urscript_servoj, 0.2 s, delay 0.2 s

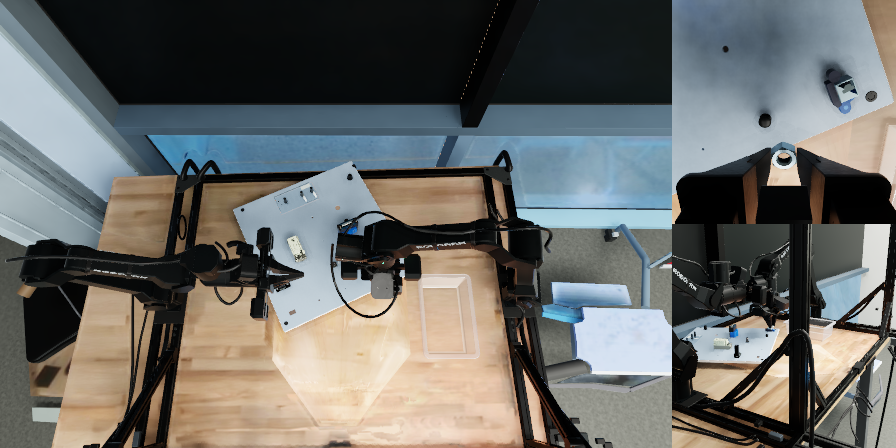R joints -7 111 85 -64 -3 -96, 357 -39 80, 0 5 -100, -100 2 0, 20. Camera 433 229 1079, 3 -38 -92, -100 0 -3
servoj([-0.1274, 1.9365, 1.4806, -1.1229, -0.0487, -1.6750])
rq_move(192)

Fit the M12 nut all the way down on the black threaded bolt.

servoj([-0.1579, 2.0218, 1.5341, -1.0945, -0.0477, -1.7662])
rq_move(255)
